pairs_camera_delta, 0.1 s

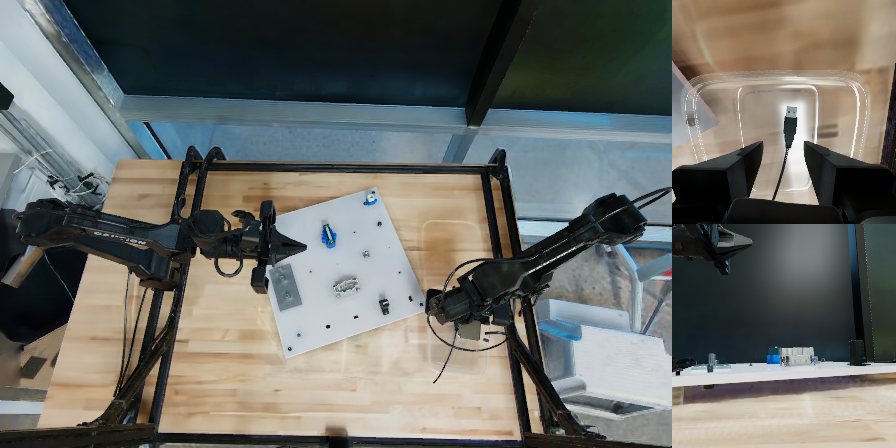R 304 227 981, 1 50 87, 99 14 -9, 39. Camera 1039, 0 -43 -90

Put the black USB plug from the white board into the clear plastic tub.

position x=+3 y=-38 z=-39 rotation rx=+0.0 ry=-0.1 rz=-0.3 grip=+1
